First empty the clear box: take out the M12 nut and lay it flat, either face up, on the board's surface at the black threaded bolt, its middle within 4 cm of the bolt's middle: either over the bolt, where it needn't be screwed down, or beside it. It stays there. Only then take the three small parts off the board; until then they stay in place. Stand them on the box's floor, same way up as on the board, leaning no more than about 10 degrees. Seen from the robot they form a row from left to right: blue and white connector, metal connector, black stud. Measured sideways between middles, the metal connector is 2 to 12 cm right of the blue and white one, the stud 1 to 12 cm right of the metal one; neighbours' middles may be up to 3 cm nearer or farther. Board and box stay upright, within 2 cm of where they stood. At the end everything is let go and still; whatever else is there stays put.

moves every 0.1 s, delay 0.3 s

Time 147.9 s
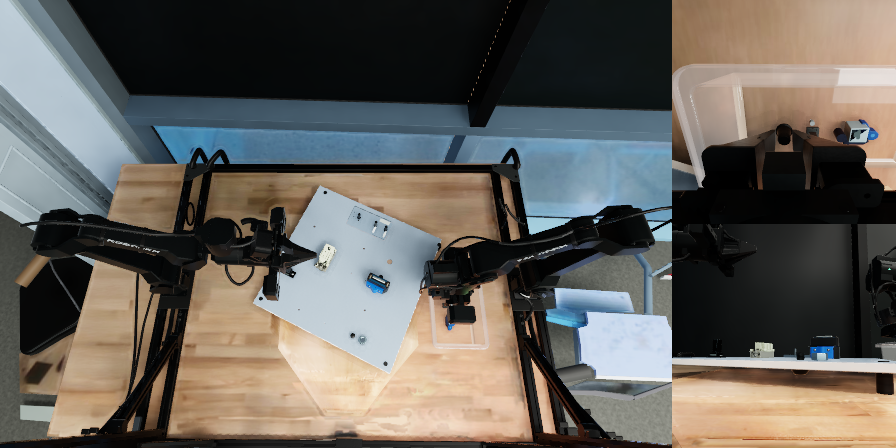C565 R568764323494600500498500400015

hold
hold
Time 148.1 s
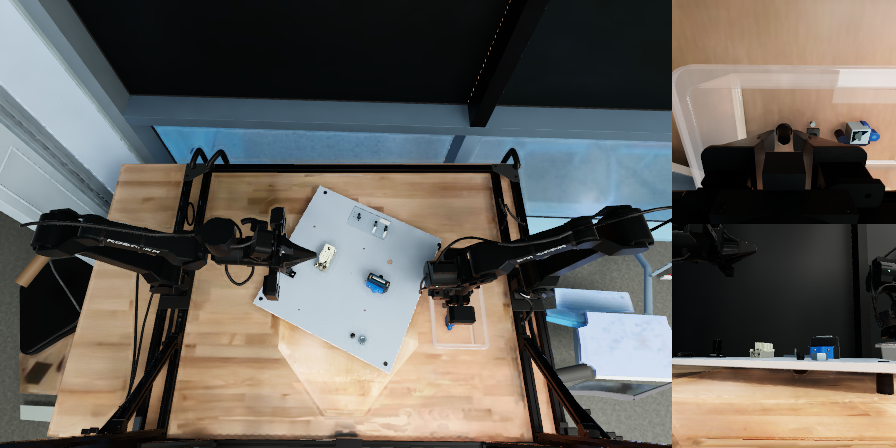C565 R568765323494600500498500400024

hold
hold
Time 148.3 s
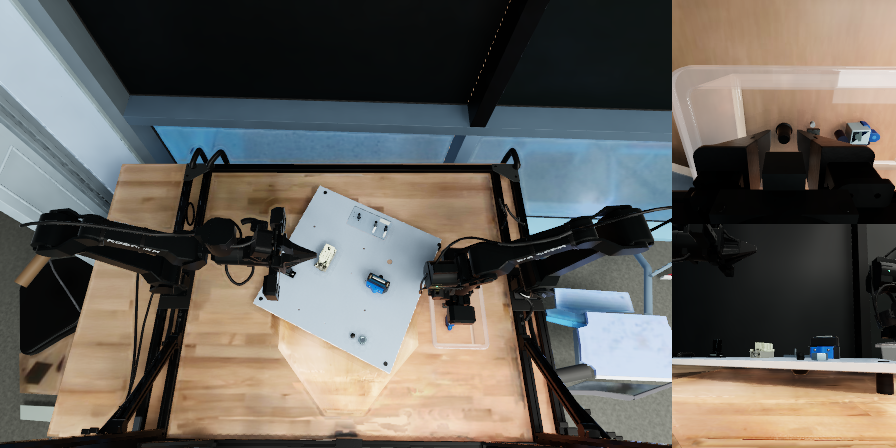C565 R568765323494600500498500400024

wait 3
R500491500
R501482500
R500464500
R501451501
R498450511500500501536
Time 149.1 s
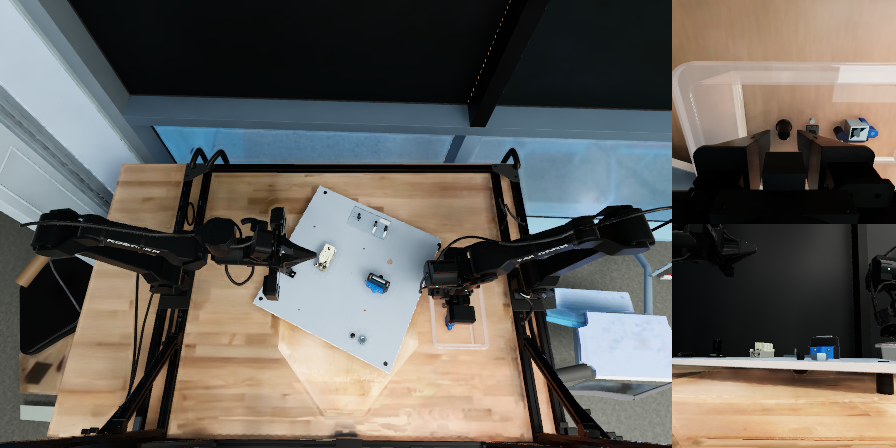C565 R568761323494600500498500400024

R496457522500500500536
R493471532501500500524
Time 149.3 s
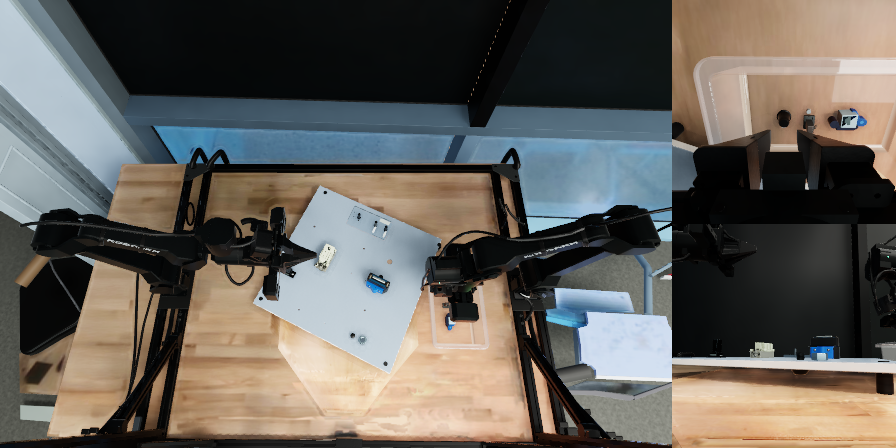C565 R568752323494600500498500400024

R492481536501500500506
R495490527
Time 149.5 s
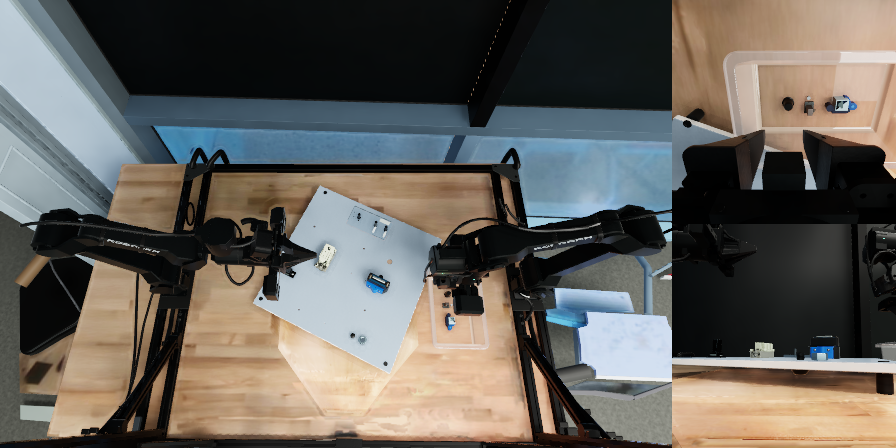C565 R567743327494600500497500400054

R497493517
R499497506
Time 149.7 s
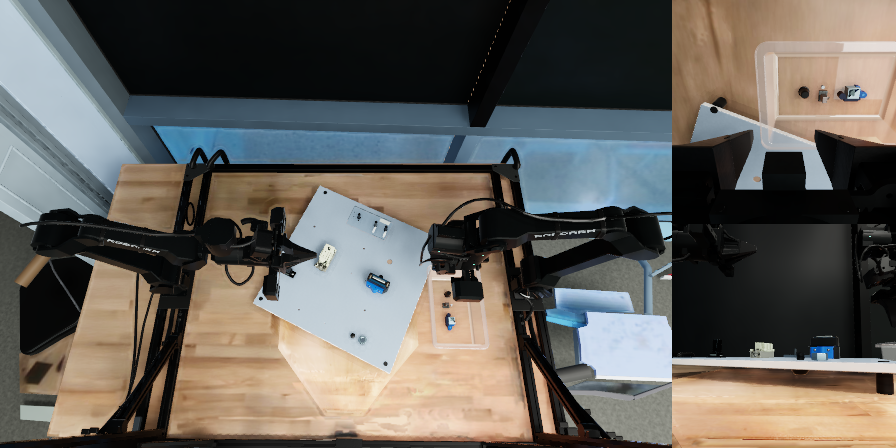C565 R565739335494600501497501400059

R499499503
hold
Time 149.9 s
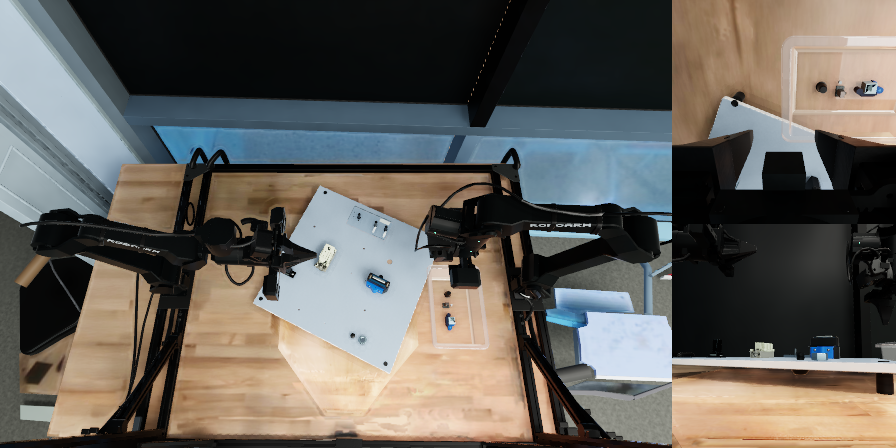C565 R565738338494600501497501400059

hold
hold
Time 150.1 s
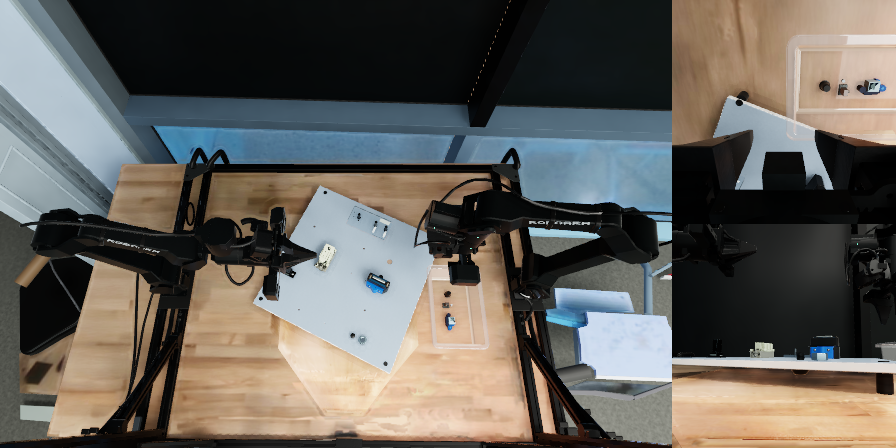C565 R565737339494600501497501400059

hold
hold
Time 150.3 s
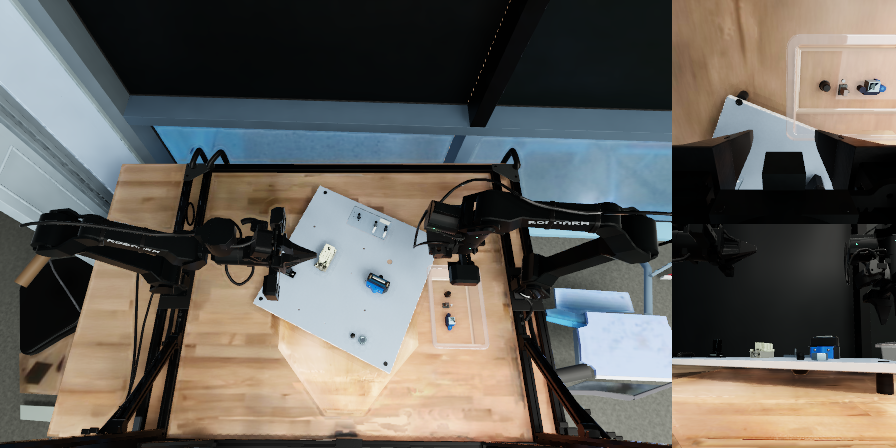C565 R565737339494600501497501400059

hold
hold
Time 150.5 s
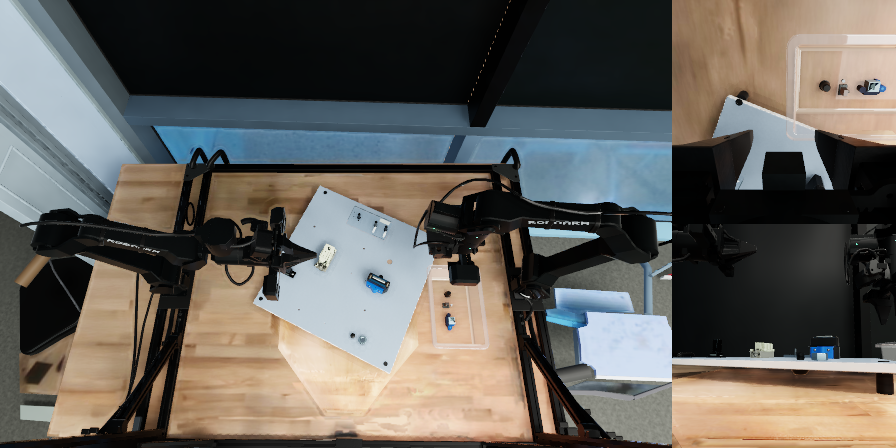C565 R565737339494600501497501400059

hold
hold
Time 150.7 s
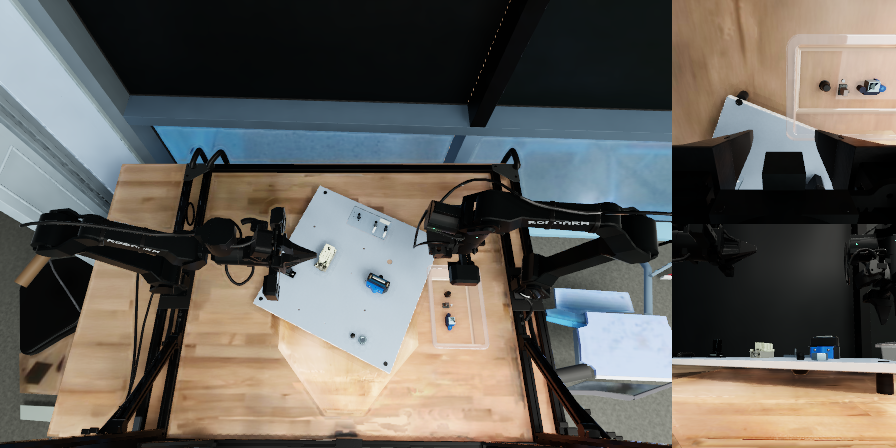C565 R565737339494600501497500400059

hold
hold
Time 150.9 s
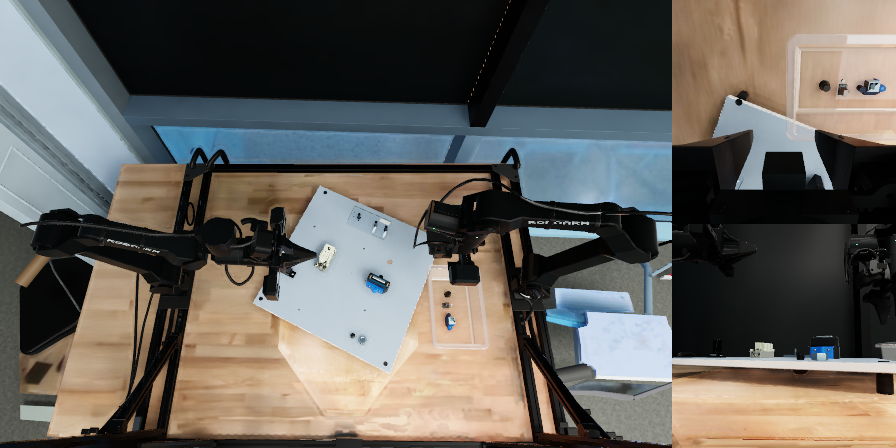C565 R565737339494600501497500400059

hold
hold
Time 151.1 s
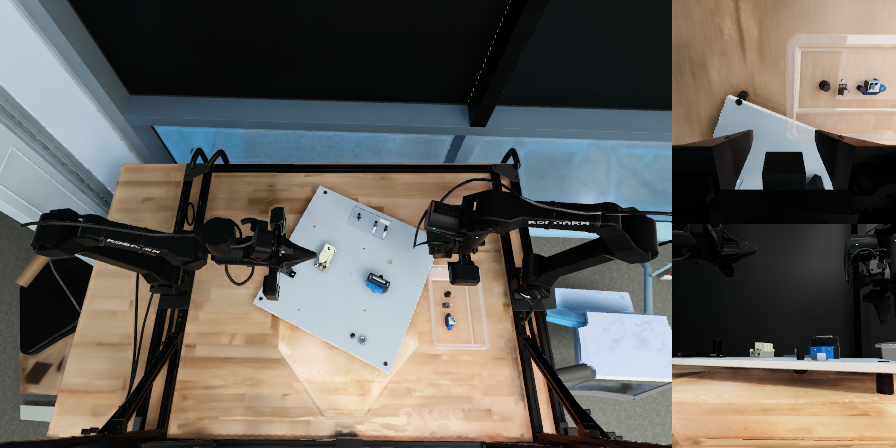C565 R565737339494600501497500400059

hold
hold
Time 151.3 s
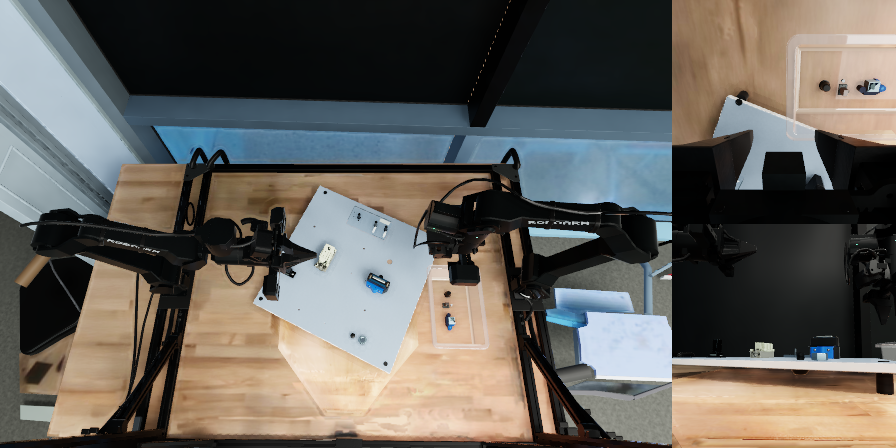C565 R565737339494600501497500400059

done
